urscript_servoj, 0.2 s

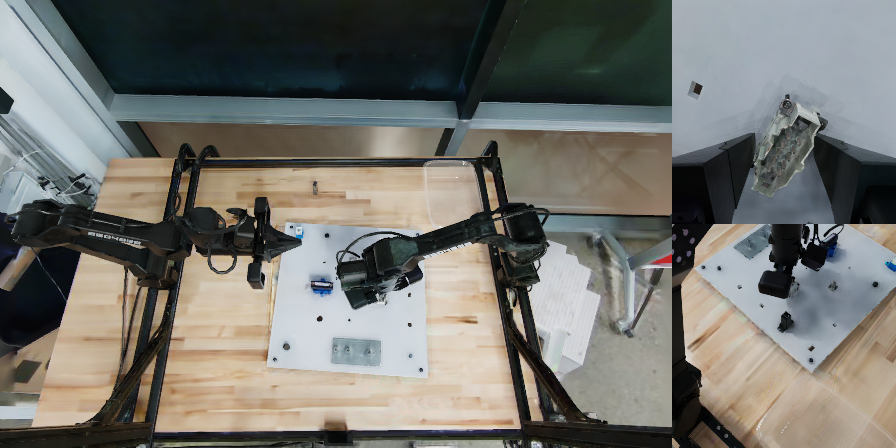R joints 8 112 80 -60 0 73, 347 48 47, -4 -1 -100, 91 41 -4, 42. Camera 466 316 1010, 0 -43 -90, -100 0 0
servoj([0.1326, 1.9521, 1.3978, -1.0472, 0.0003, 1.2780])
rq_move(121)

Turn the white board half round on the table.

servoj([0.0958, 1.9388, 1.3969, -1.0509, 0.0053, 1.0521])
rq_move(255)
